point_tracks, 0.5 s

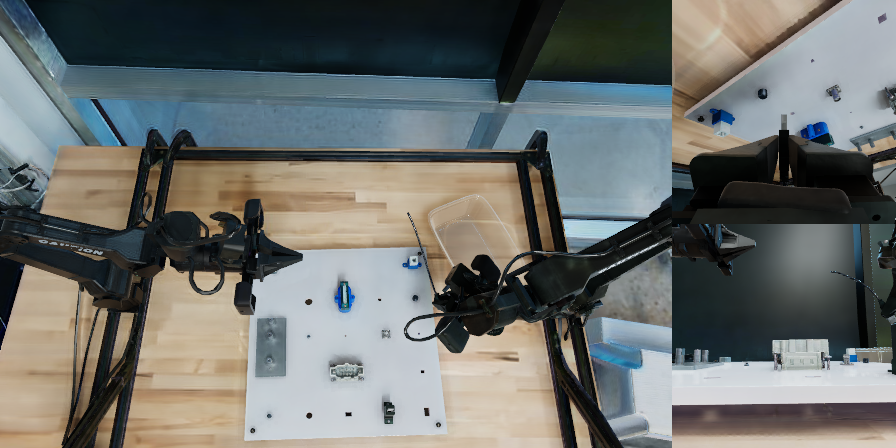R 197 149 949, -58 12 81, -54 69 -49, 7. Camera 1044, 1 -43 -90
0: (491.8, 303.2, 0.852)
1: (442.6, 297.1, 0.956)
2: (436.3, 308.1, 0.942)

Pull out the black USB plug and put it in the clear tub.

0: (494.6, 270.0, 0.873)
1: (454.6, 270.4, 0.985)
2: (448.4, 276.6, 0.977)
